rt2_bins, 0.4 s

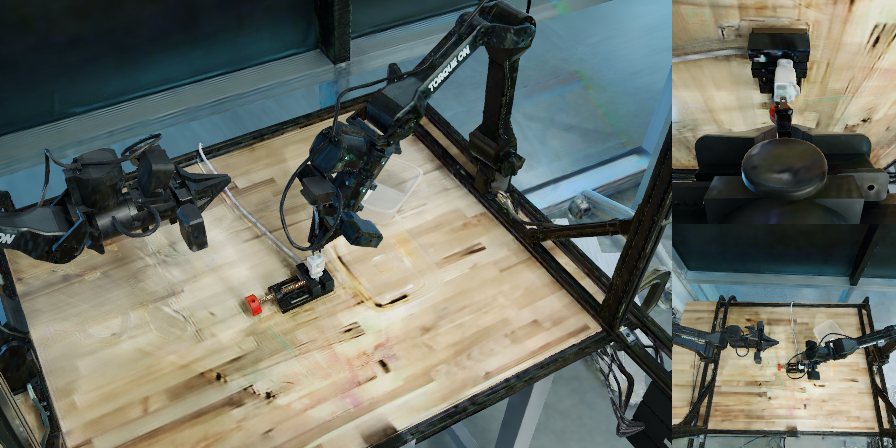R 414 54 121, 57 1 -82, -3 100 -1, 12. Camera 801 831 1034, -34 -62 -71, -88 48 0

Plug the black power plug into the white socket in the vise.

0 129 129 122 128 128 128 255
